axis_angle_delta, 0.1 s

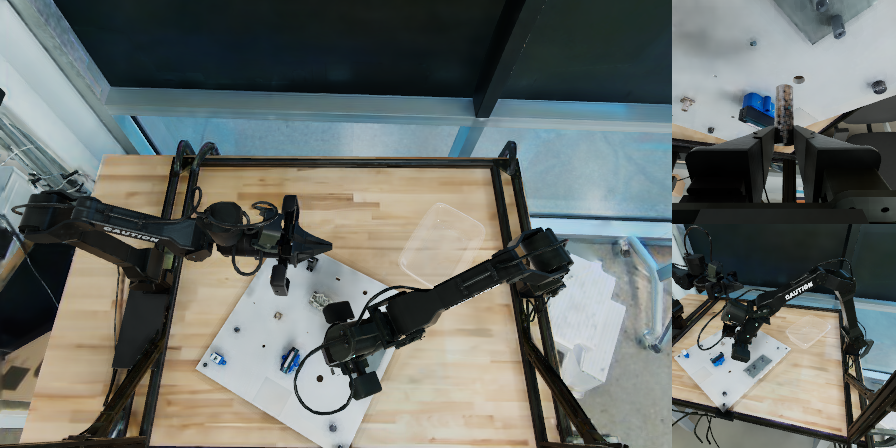R 482 192 122, 54 20 -82, -35 94 -1, 16. Camera 470 309 1029, 1 -43 -90, -100 -2 0

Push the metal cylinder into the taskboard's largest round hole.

position: 2.2 2.5 -2.1; rotation: -0.07 0.36 0.93 2.7; gripper: 0.0
